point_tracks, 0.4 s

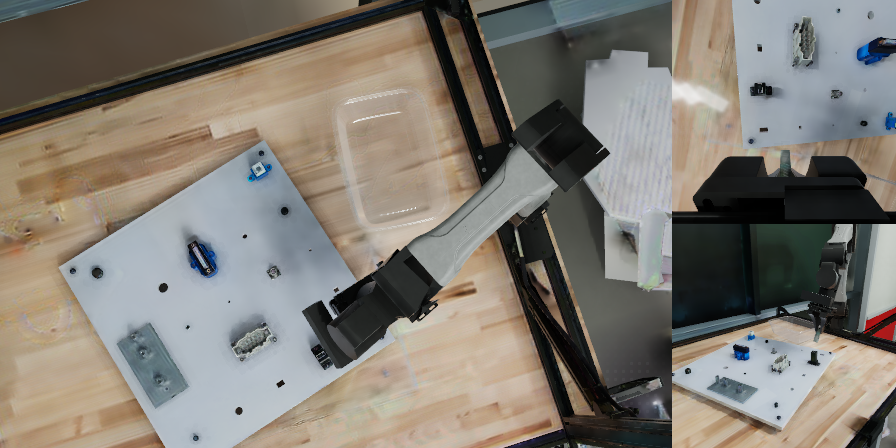R 66 101 1357, -27 17 95, -52 -85 0, 14. Camera 1451, 0 -19 -98
0: (408.4, 283.7, 1.243)
1: (386.4, 301.7, 1.357)
2: (374.7, 282.4, 1.357)

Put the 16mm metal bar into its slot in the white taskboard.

0: (403.2, 303.1, 1.243)
1: (373.6, 315.8, 1.354)
2: (366.9, 304.1, 1.353)
